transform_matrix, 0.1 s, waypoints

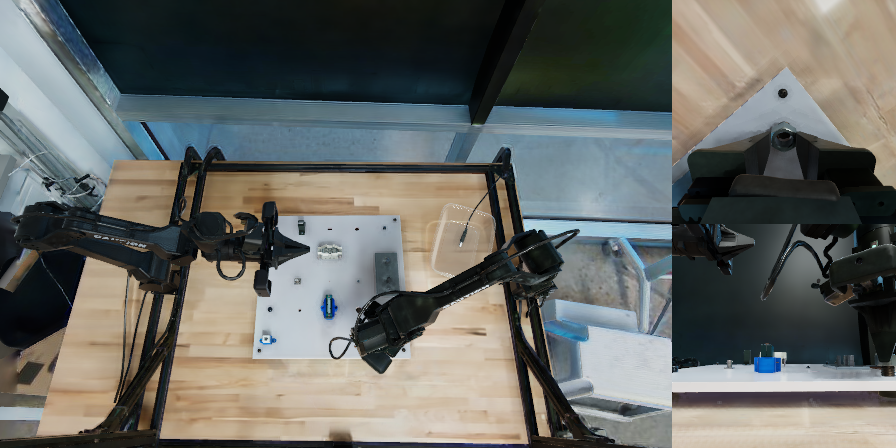R 344 129 56, 0 0 -100, 64 77 0, 23. Camera 476 293 1050, 0 -42 -91, -100 0 0
matrix: -0.766 0.643 0.004 0.344 0.643 0.766 0.000 0.129 -0.003 0.002 -1.000 0.056; gripper: 0.023

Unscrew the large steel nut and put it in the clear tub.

matrix: -0.763 0.646 0.010 0.345 0.646 0.763 -0.003 0.130 -0.009 0.004 -1.000 0.061; gripper: 0.000
